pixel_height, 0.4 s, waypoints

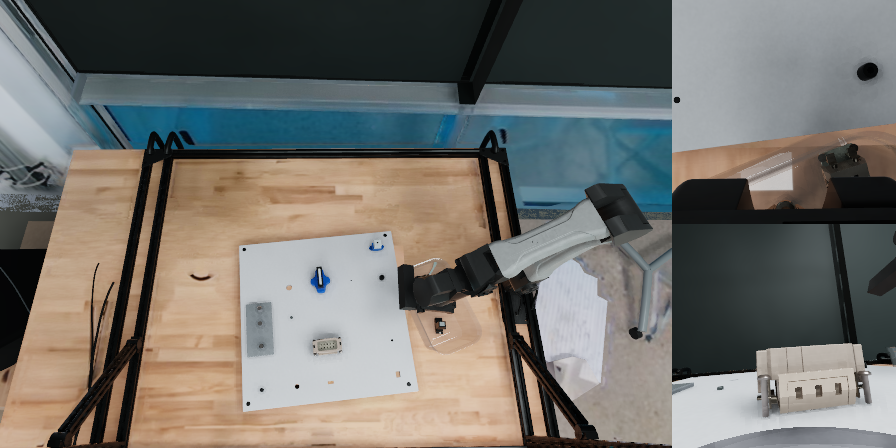R 241 1035 251, -34 94 0, 1 1 100, 15. Camera 1061, 1 91 41, 100 -1 0

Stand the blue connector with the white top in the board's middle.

R437296099500498501518
